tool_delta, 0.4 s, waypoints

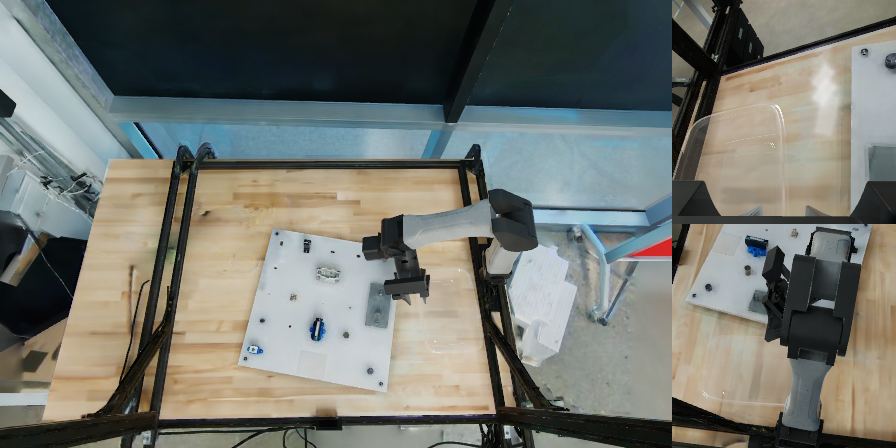R 231 989 214, 25 60 -76, -93 37 -2, 36. Camera 1065, 2 92 40, 100 -2 0

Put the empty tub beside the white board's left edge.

R488503530498500499497
